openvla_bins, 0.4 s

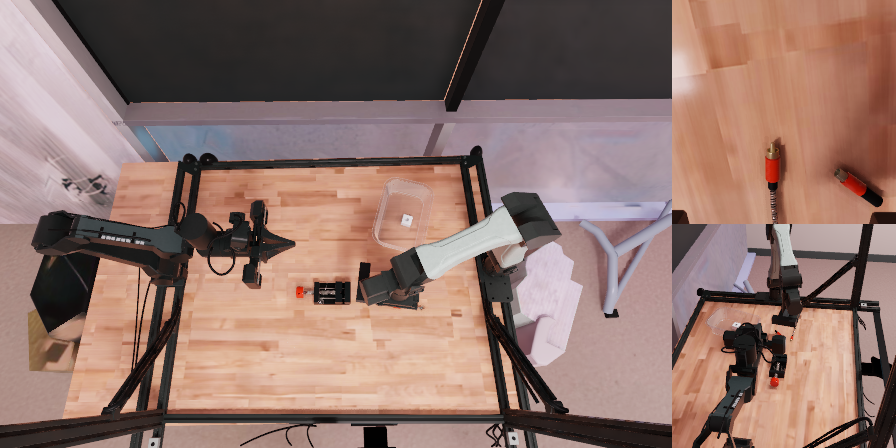R 193 194 1000, 1 39 92, 13 -91 39, 27. Camera 1067, 0 -39 -92

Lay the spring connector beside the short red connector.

129 128 128 127 128 128 91
